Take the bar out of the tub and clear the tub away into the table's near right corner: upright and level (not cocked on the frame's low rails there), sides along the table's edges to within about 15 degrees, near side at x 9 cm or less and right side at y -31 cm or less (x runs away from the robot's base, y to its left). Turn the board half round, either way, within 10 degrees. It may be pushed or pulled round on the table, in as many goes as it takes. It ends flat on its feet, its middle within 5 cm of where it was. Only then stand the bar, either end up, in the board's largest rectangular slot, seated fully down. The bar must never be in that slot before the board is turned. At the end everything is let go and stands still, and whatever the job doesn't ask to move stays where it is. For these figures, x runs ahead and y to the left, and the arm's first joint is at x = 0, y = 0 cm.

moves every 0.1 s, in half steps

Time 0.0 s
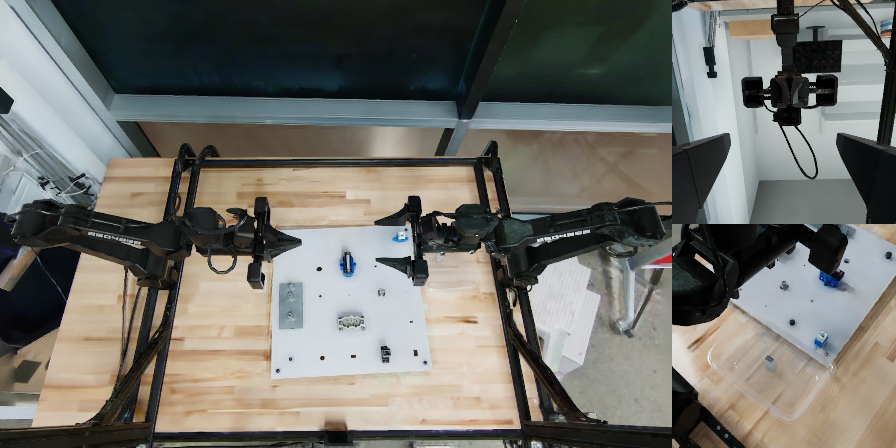C564 R520689329400508501499496400080

R539532509501498480466
R578562519501496459466
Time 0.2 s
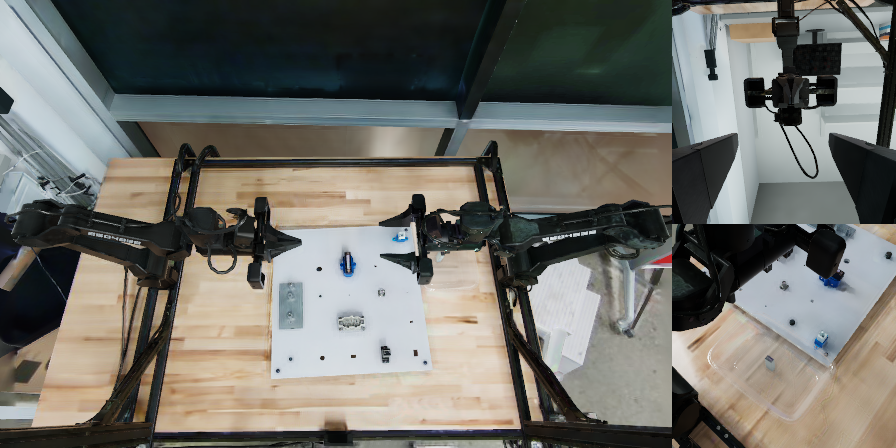C564 R525692331401515501499496400059

R597582523504494448478
R598580521504492448495
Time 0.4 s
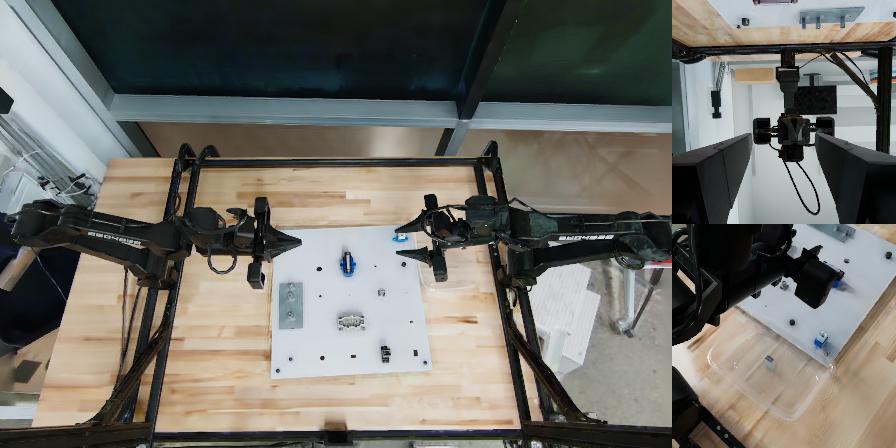C564 R535700333406533499500498400047

R597578525504494450500
R599578524502494447500
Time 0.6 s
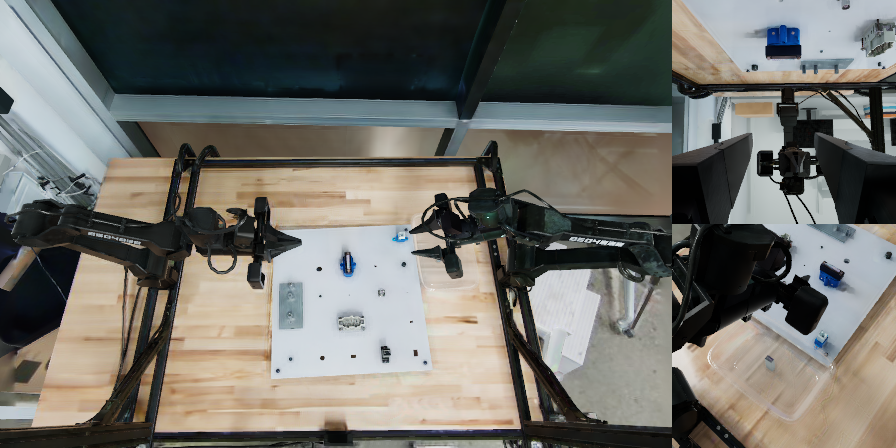C564 R545708336413550497502498400046

R598576521502494449500
R596574521504494450500
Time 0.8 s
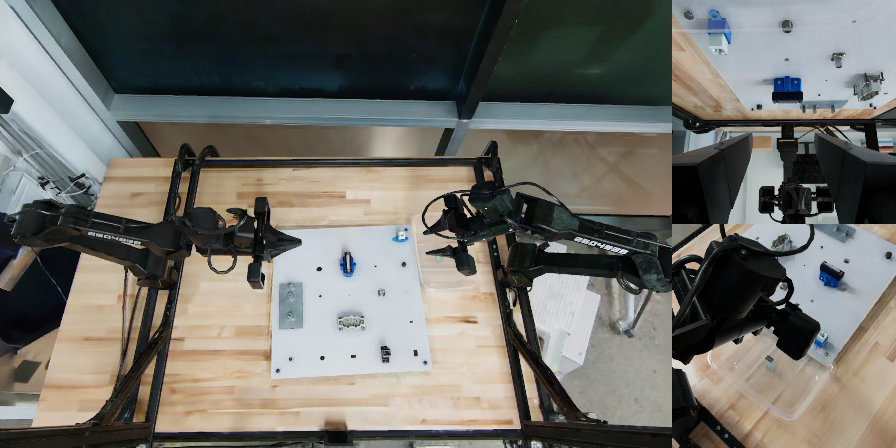C564 R555715338423564496504498400046

R584576520502494455500
R572576517501496459500
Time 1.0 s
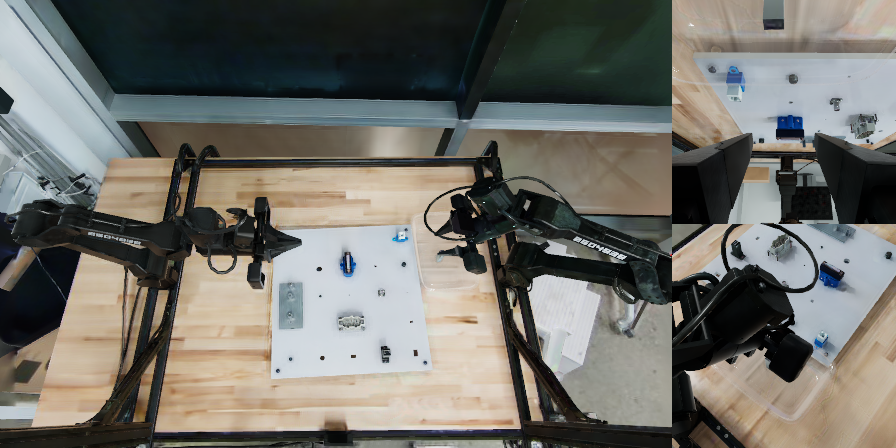C564 R564722340433574496506500400046

R551570512501498471500
R534564506501498480500
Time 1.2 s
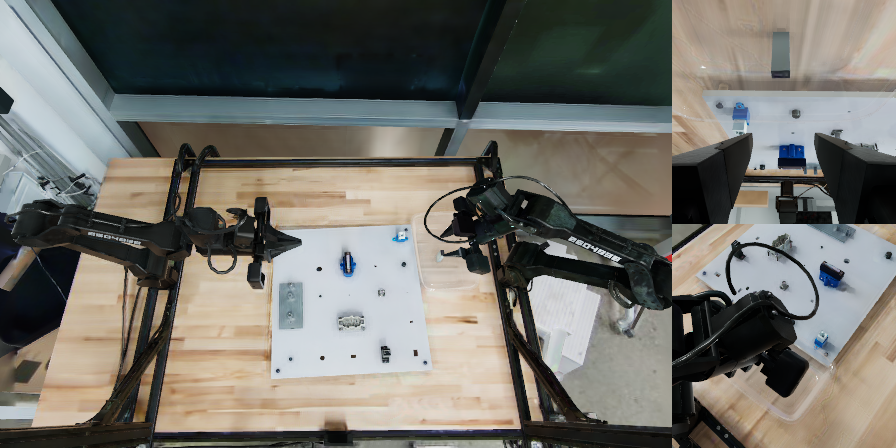C564 R568729341440580496506500400046

R516536502500498490500
R506512501
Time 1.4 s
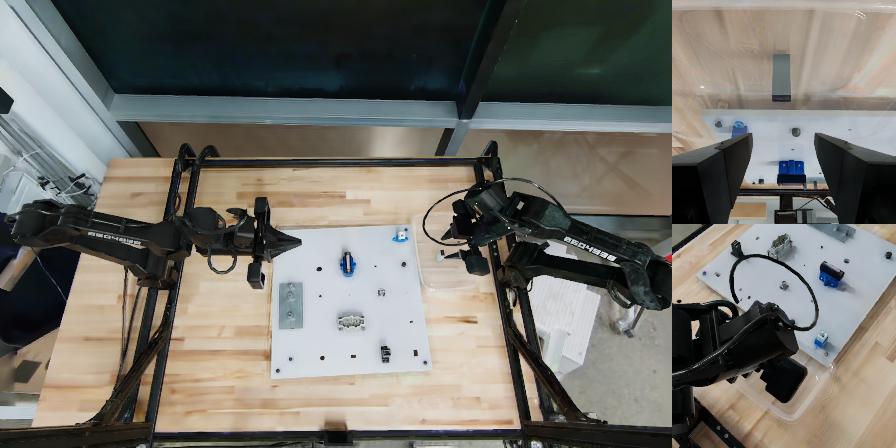C564 R569732341443582496506499400046

hold
hold
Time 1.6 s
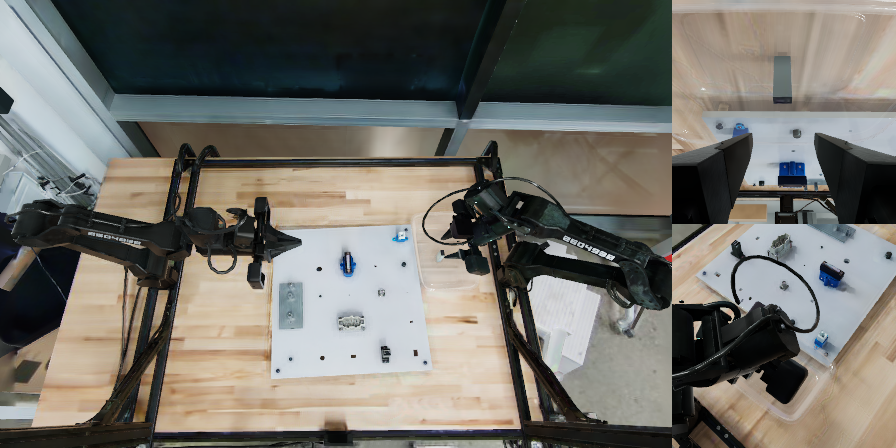C564 R570732342443582496506499400046

hold
hold
R500532498
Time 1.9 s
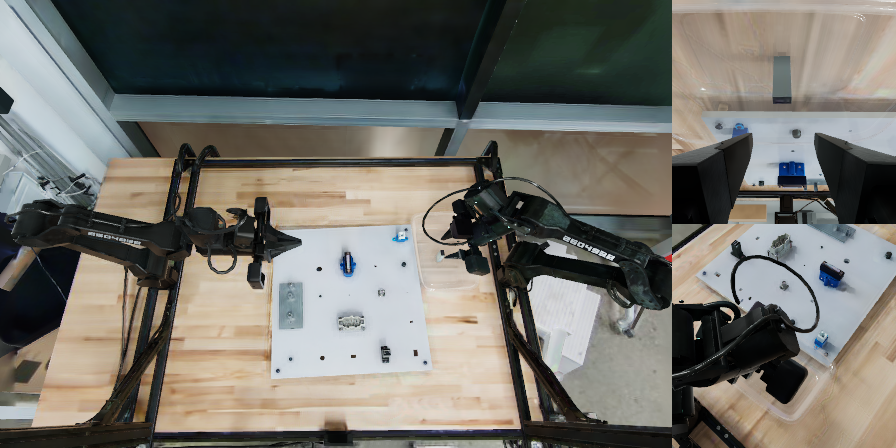C564 R570732342443582495506499400046

R500560500
R500566500
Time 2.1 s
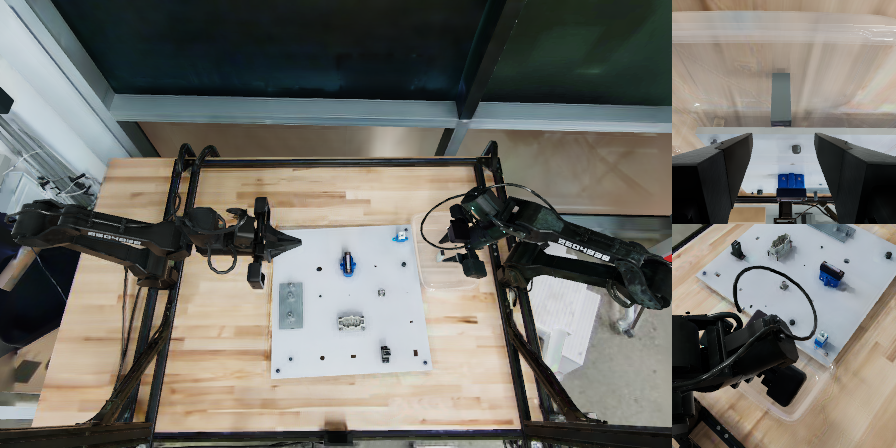C564 R570739341443582495507499400046

R498554500
R500530500
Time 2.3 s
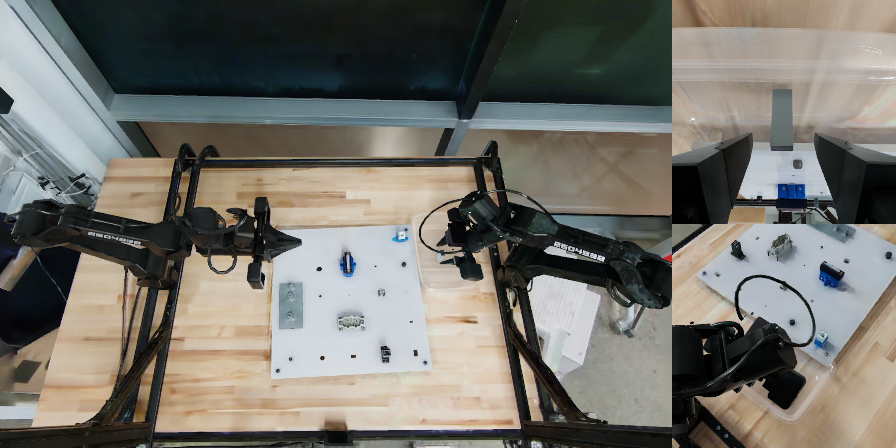C564 R569744341443582496507500400046

R500510500
hold
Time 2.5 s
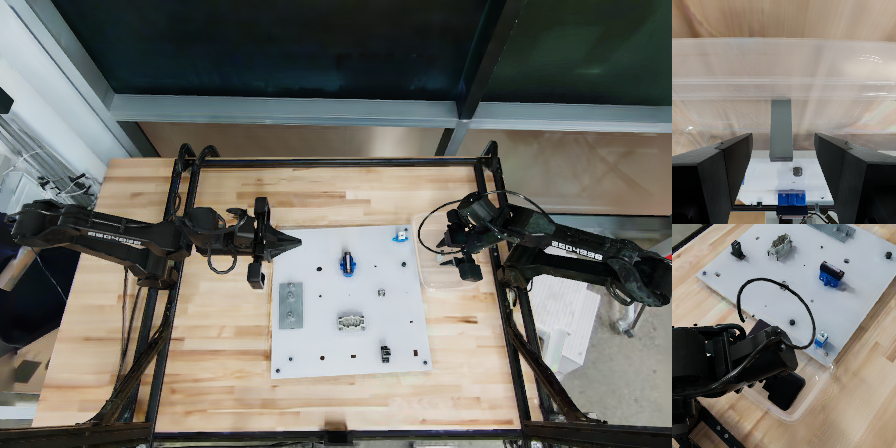C564 R570745341444582495507499400046

hold
hold
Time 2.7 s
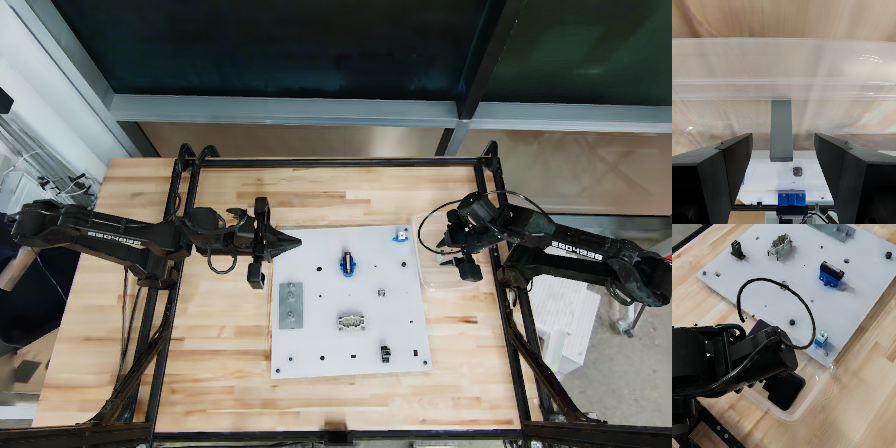C564 R570745341444582495507499400046

R500500500500500500460
R500500500500502500460
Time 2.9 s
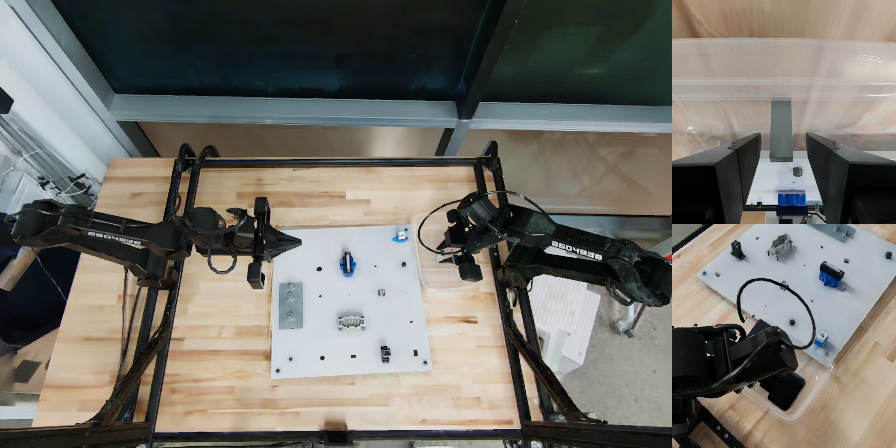C564 R570745341443582495507499400025

R500500500500500500467
R500500500500500502484
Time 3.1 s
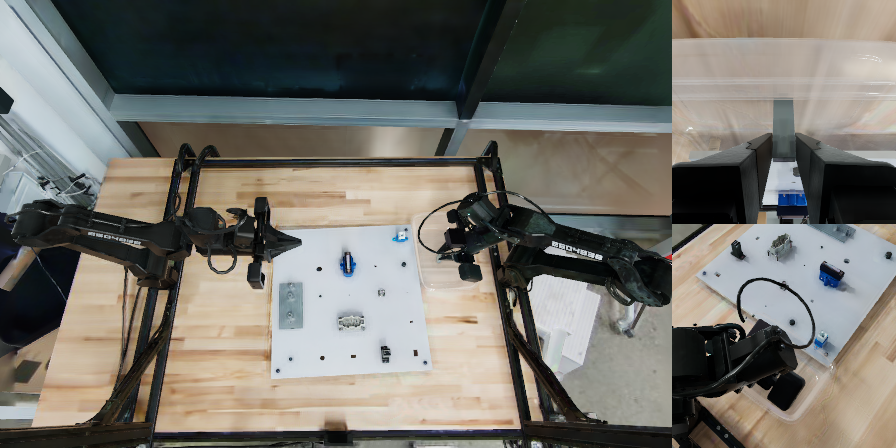C564 R570745341443582495506499400016

R502500500500500500485
R500500500500500500485
